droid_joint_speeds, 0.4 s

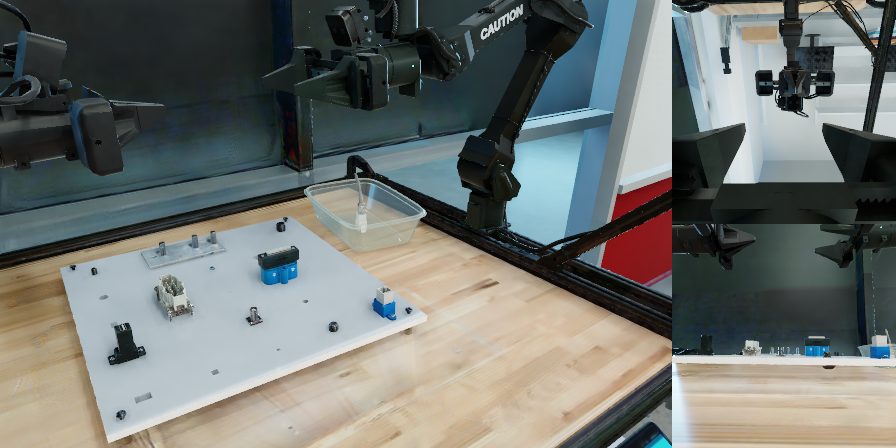R joints -4 60 36 20 -3 1, 378 -19 299, 100 -2 -7, 2 100 2, 80. Camera 699 557 402, -52 -76 -40, -83 56 0

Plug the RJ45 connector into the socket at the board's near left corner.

[-0.15, -0.19, 0.13, -0.68, -0.10, -0.01, 0.08]
